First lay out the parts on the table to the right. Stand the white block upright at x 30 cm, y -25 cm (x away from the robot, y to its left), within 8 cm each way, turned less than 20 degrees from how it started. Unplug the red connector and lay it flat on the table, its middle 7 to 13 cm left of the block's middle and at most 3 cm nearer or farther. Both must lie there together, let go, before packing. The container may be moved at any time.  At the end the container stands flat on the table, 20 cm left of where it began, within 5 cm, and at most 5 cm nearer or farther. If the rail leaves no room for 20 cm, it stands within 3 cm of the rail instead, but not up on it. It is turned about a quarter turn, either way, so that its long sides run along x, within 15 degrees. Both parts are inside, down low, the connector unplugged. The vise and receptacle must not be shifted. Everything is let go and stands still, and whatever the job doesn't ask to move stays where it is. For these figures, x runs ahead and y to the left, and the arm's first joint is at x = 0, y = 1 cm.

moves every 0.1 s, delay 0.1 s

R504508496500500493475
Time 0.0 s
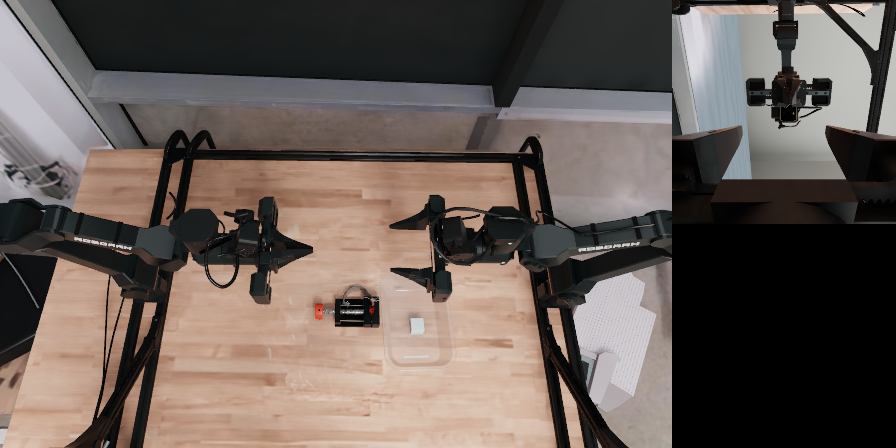C565 R520694327400507501499499400080

R509516493501499486475
R514524489501498479485
R517530486501498474500
R519531484501498472500
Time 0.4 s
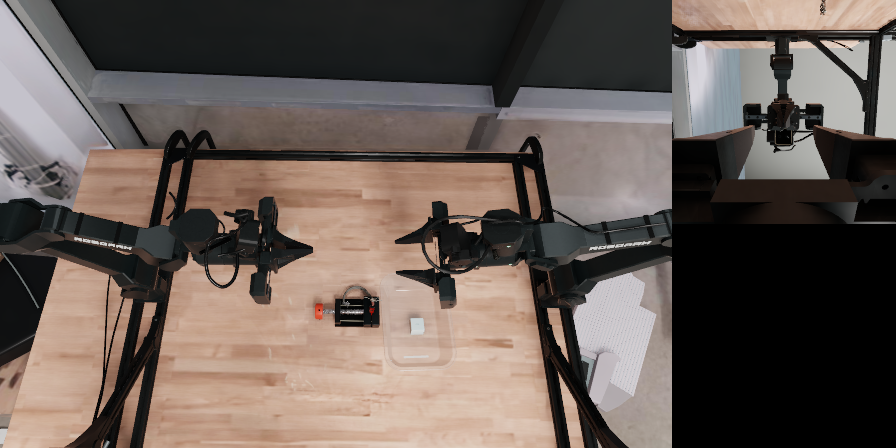C565 R524701324404528500500500400056

R519532486501499472500
R519532486501499472500
R519532486501499472500
R520531486501498472500
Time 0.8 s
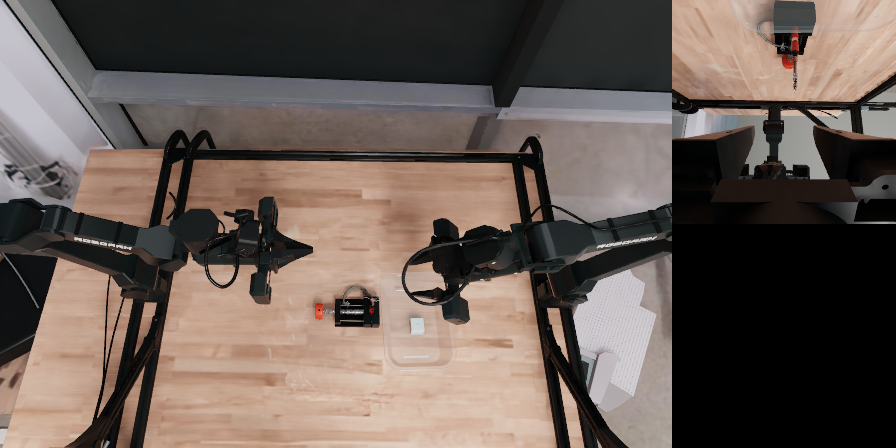C565 R532714318422563499503501400056

R520531485501498472500
R520531485501498472500
R519531486501499473500
R515524489501499479500
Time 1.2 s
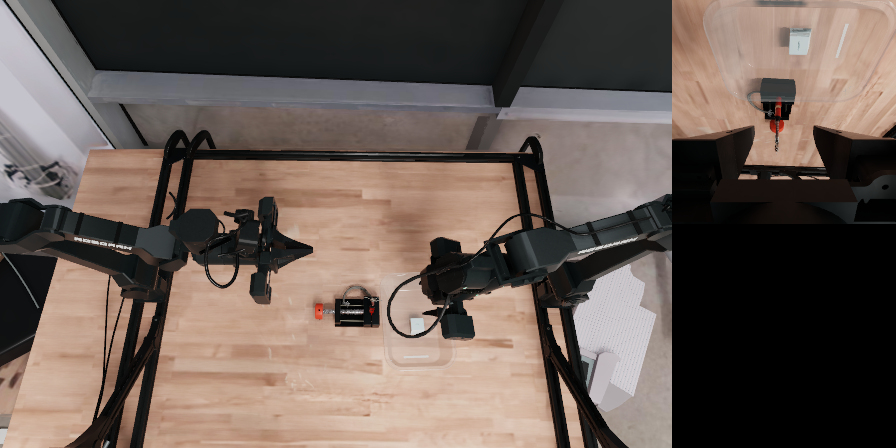C565 R540726312452588499505501400056

R511517491500499484500
R505508496500499492500
R502503499
hold
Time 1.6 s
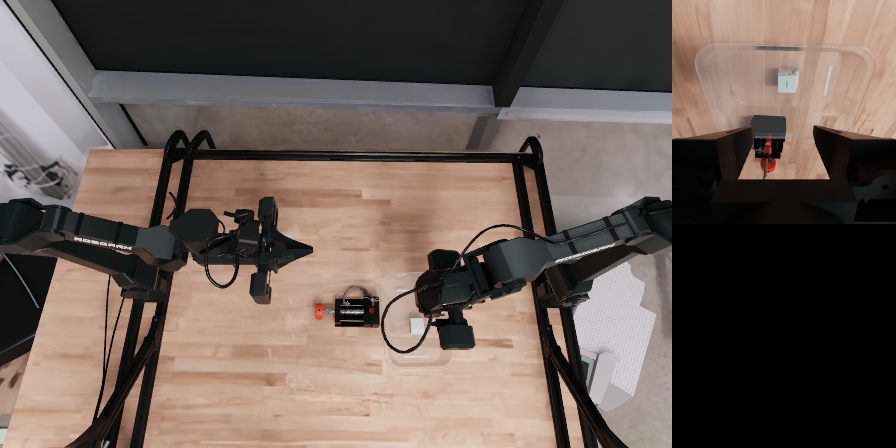C565 R543732309469595498506500400056

hold
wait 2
R498509498
R497518497
R495532495500501500500
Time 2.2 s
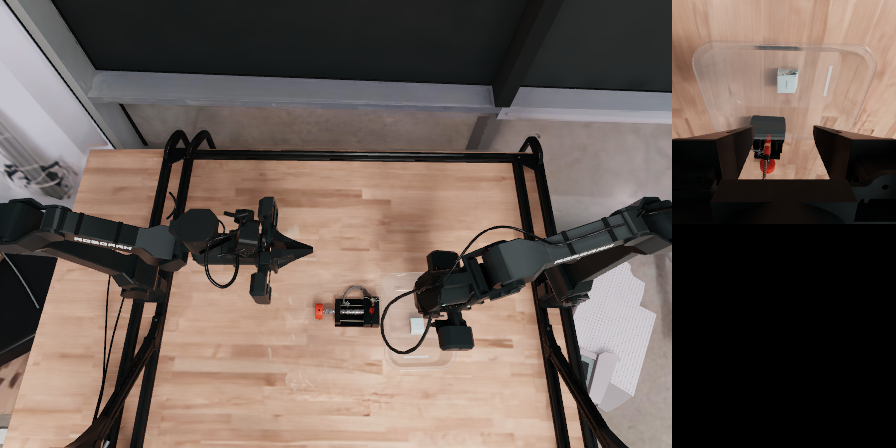C565 R543734309468595498507500400056

R493541494
R493543495500502500500
R494540496
R497534498
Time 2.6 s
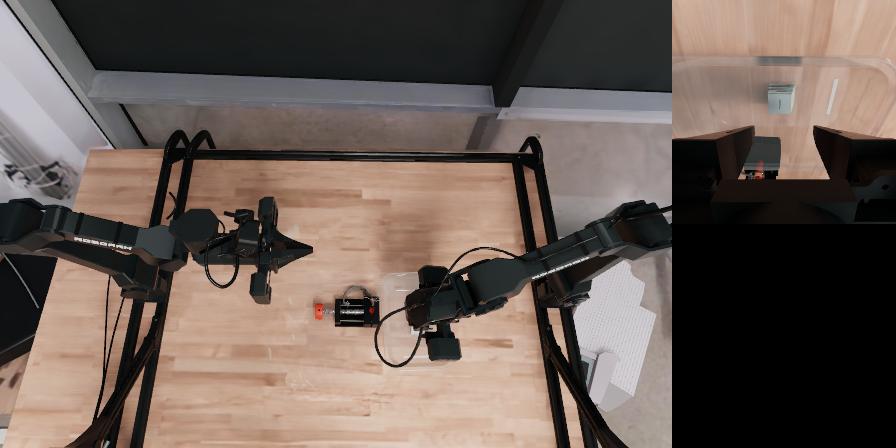C565 R541750307468595499505500400056

R500529499
R501521500
R500516500
R500508500
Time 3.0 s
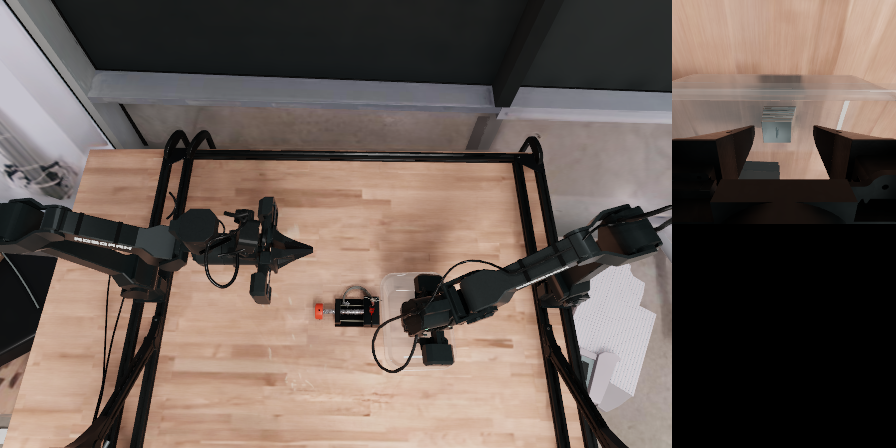C565 R540760307468595499505500400056

R500503500
hold
hold
R500500500500500500462
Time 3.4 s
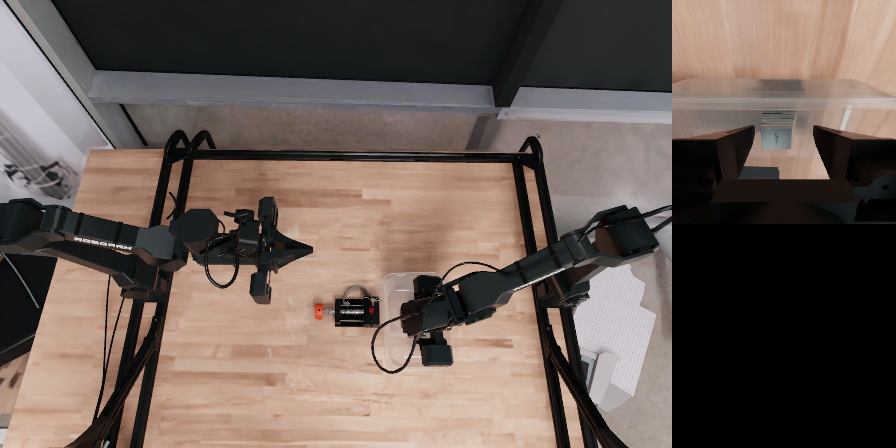C565 R540762307468595499505500400056

R500500500500500500462
R500500500500500500475
R500500500500500500489
R500500500500500500489
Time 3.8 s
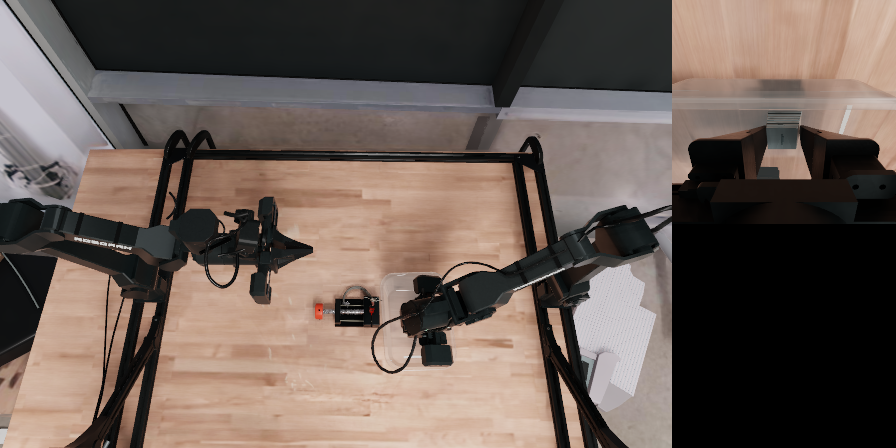C565 R540762307468595499505500400030

R501500500500500500489
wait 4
R500490500
R500479500
R500461500
R500450502
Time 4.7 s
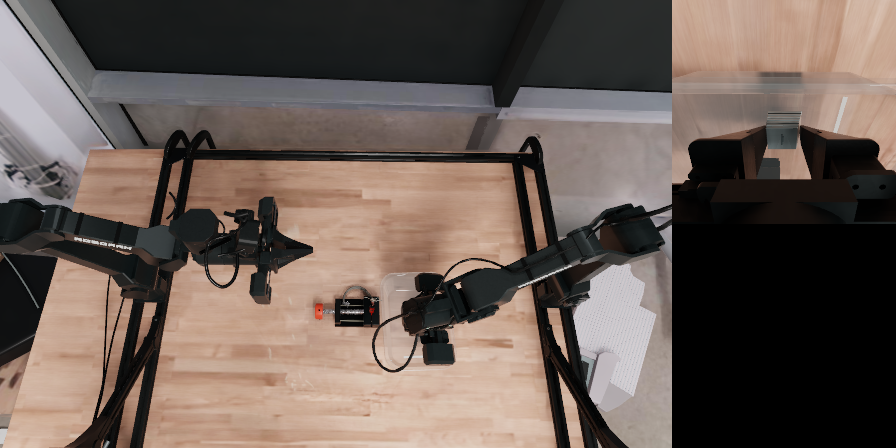C565 R540756307468595499505501400030

R500455522
R501468542
R502485557
R503495560
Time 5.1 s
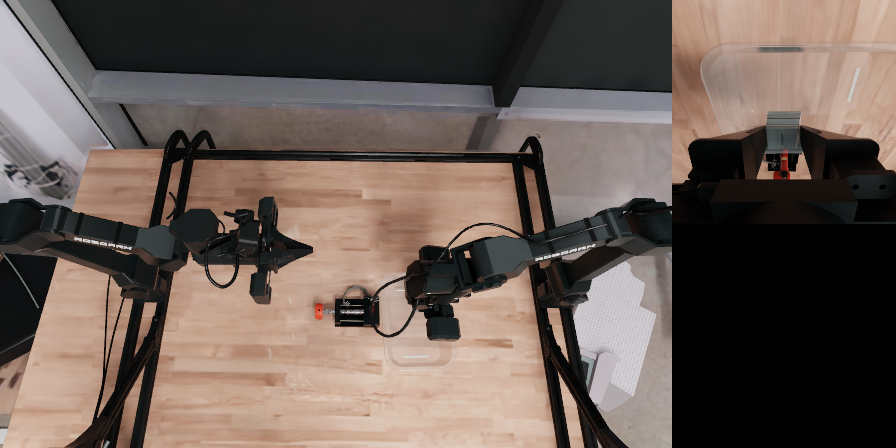C565 R540741318468595499503501400030

R503501563
R502501563501499500490
R502501562
R502501563
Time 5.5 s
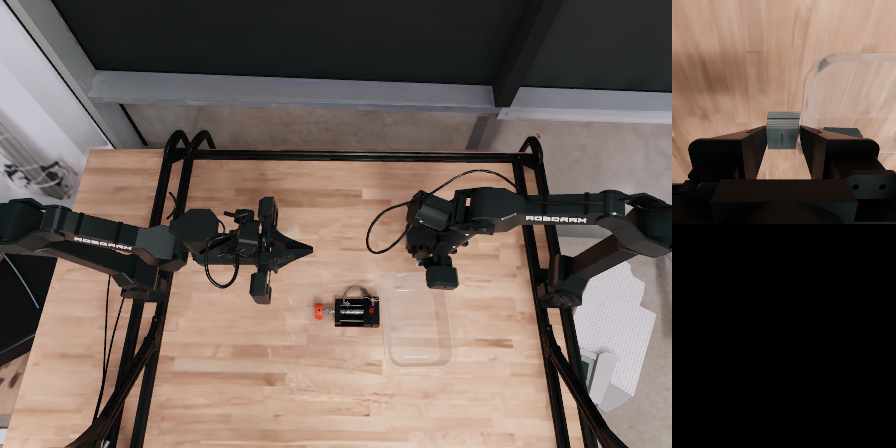C565 R542741344469595499504501400030

R502501563
R502501563
R502501563
R502500563501500500490
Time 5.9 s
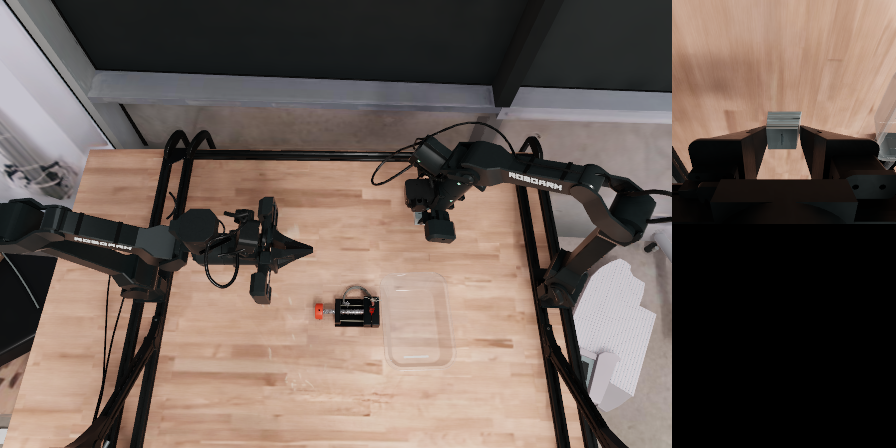C565 R543742369469595499504500400030

R502506557
R501512551
R501526531
R500535516
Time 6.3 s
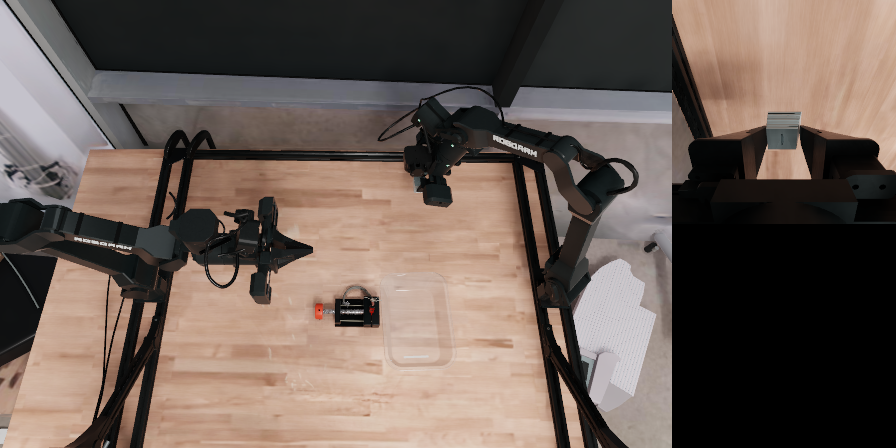C565 R544746391470595499504500400030

R500536504
R500532501
R499522500
R500515500
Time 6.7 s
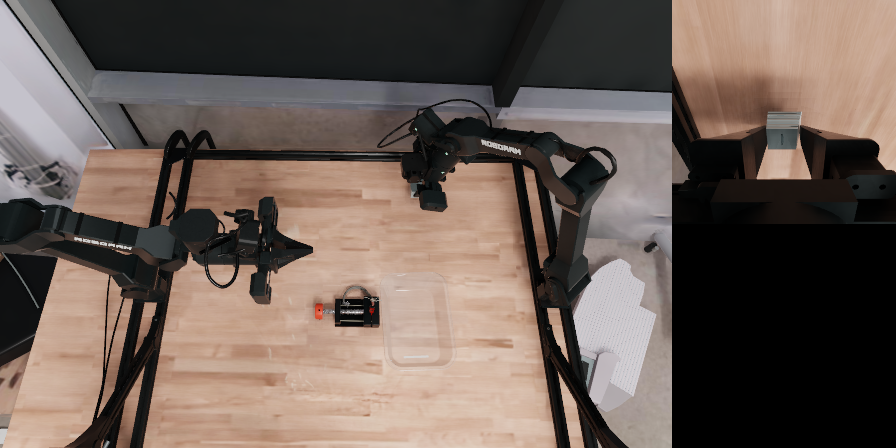C565 R544759393470595499504500400030

R500506500
R500502499
R499500500500500501517
R500500500500500501517
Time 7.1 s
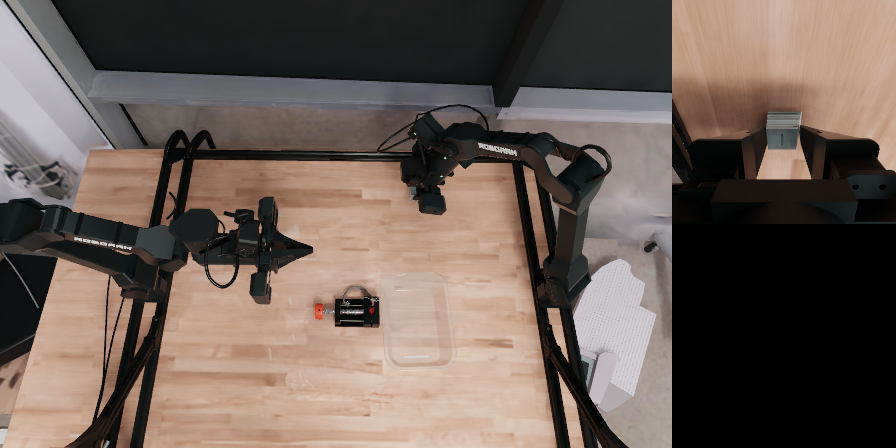C565 R544762393470595499504500400031

R500500500500500500513
hold
hold
hold
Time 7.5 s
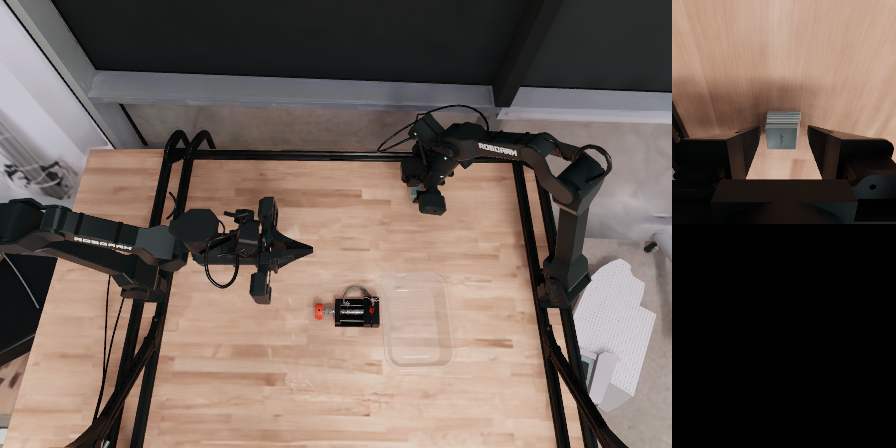C565 R544762393469595499504500400045

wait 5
R500487500
R500475500
R500461495
R502455489
R505467473496513499500
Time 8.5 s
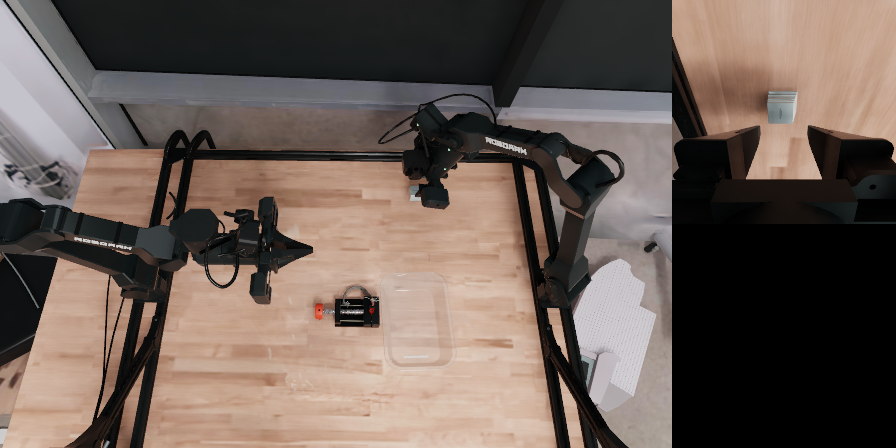C565 R544751391469595499504500400045

R508481459492526499500
R510495448490531498500
R511499443490531499500
R511502441490530499500
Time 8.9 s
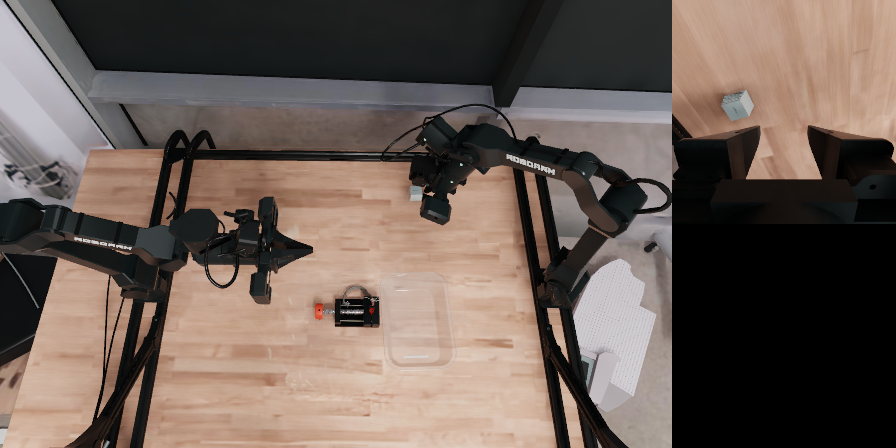C565 R547743375471596500472491404045

R511501441490531499500
R511501442490531498500
R511501442490530498500
R512501442490531498500
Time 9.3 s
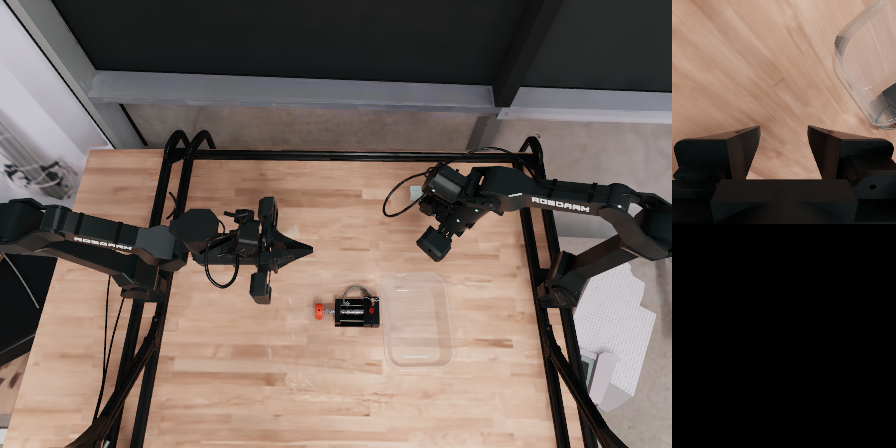C565 R551743351472596500435481427045

R512501441490531498500
R512501441490531498500
R511501442491531499500
R511502446491529498500
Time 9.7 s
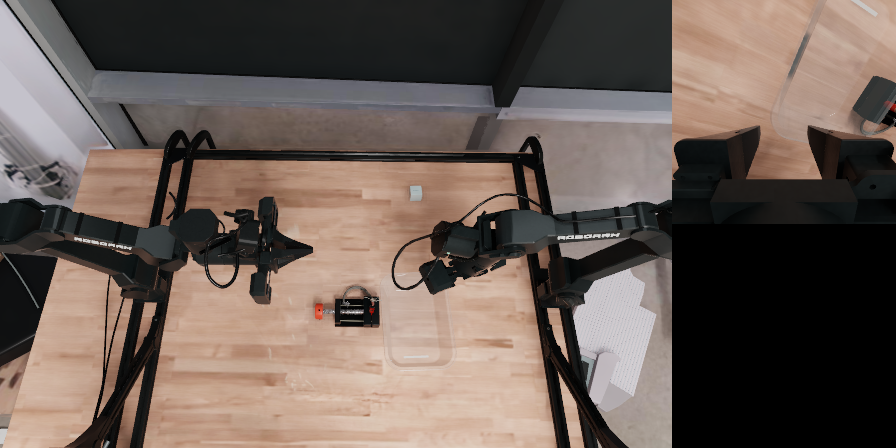C565 R555743327474597500410475463045

R510501451492526499500
R507501466494518499500
R505500478496512499500
R502500491498505500500
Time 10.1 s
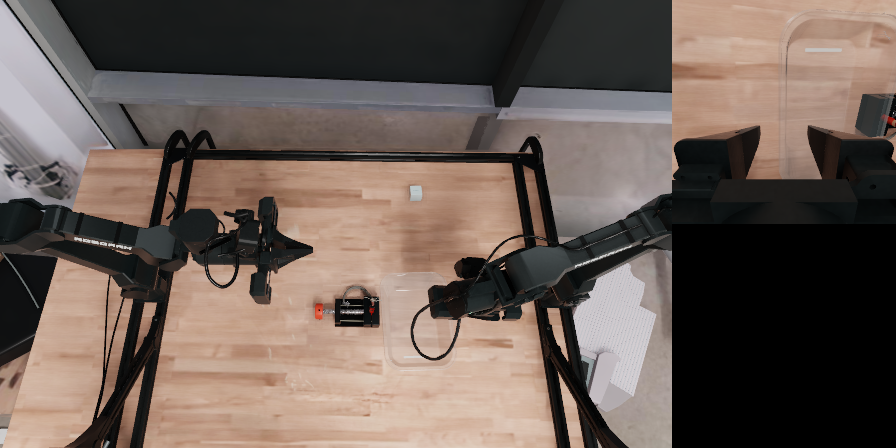C565 R559743309474597499403474496045

R500500497
hold
hold
hold
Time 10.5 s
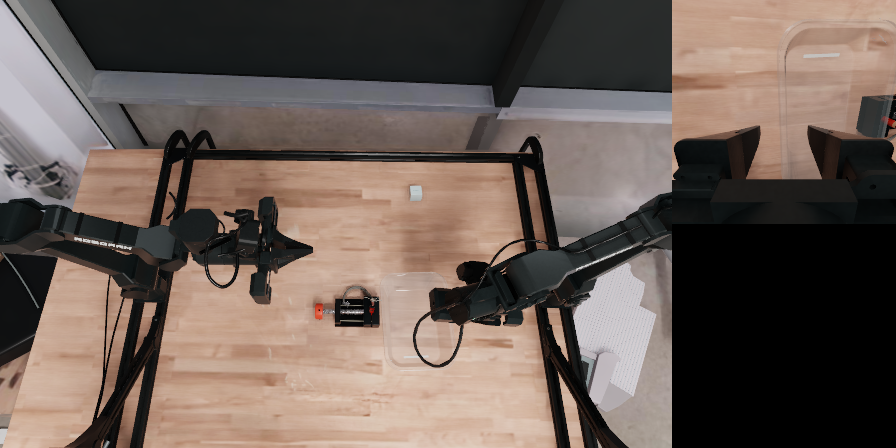C565 R559743308474597498403474499045

hold
R498508501
R496515503501499499500
R495520502
R494520501
